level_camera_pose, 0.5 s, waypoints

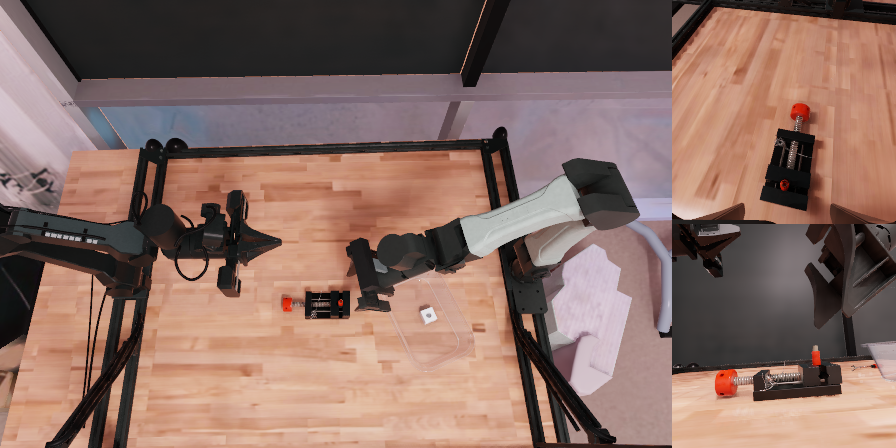R 48 957 280, -77 61 -15, -20 -1 98, 74. Camera 1055, 1 91 41, 100 -1 0
R512739320423561485480499598074

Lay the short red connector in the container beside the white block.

R503745317422561484480500598028
